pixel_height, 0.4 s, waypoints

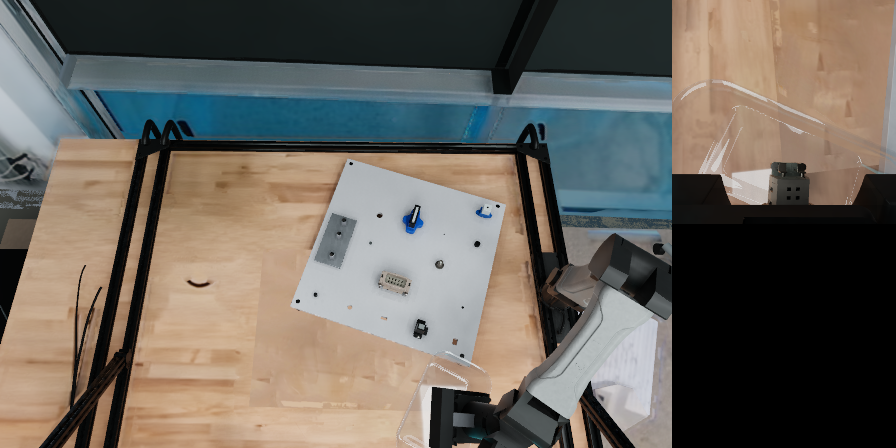R 226 989 63, -49 85 18, 11 -14 98, 32. Camera 1037, 0 91 42, 100 0 0

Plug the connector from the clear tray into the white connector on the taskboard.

R445437049491504504468
